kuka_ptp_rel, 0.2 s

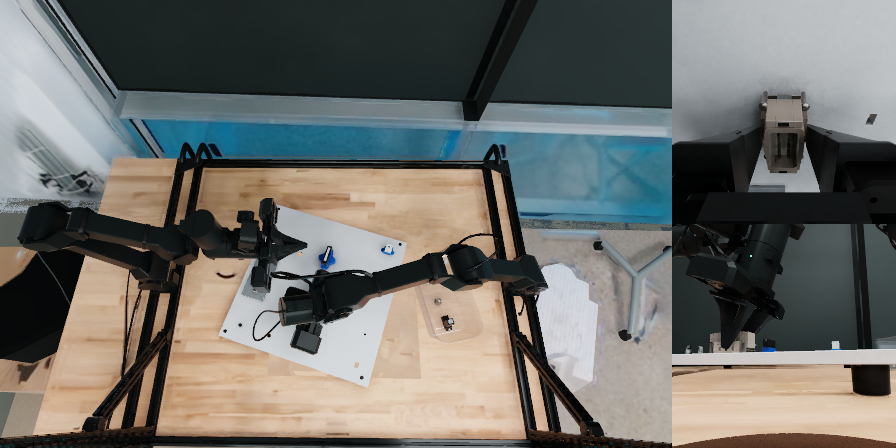R joints 13 141 124 -56 10 28, 538 96 51, 32 -10 -94, 28 96 0, 33. Camera 466 308 1027, 1 -42 -91, -100 -2 0

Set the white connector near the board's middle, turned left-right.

PTP_REL {A1 -0.05, A2 -1.21, A3 3.01, A4 -4.31, A5 -0.03, A6 -0.05}
GRIP(0.0)
